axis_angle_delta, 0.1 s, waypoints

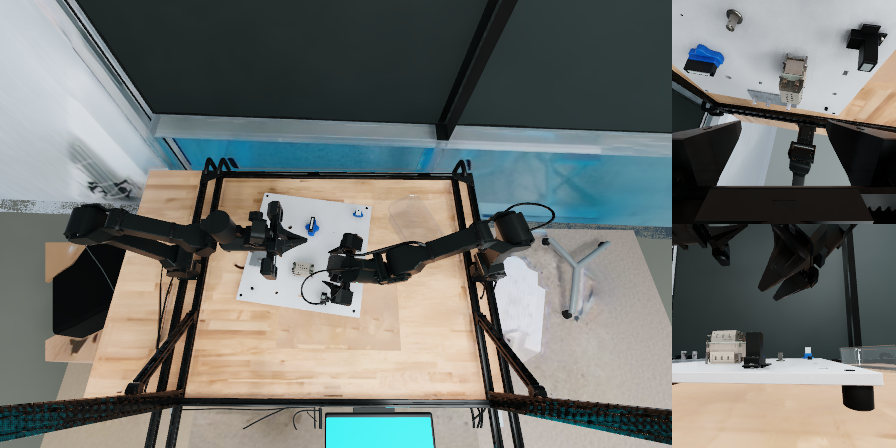R 479 29 151, 70 -27 -66, 18 96 -21, 78. Camera 463 305 1038, 0 -42 -91, -100 -2 1

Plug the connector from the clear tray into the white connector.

done
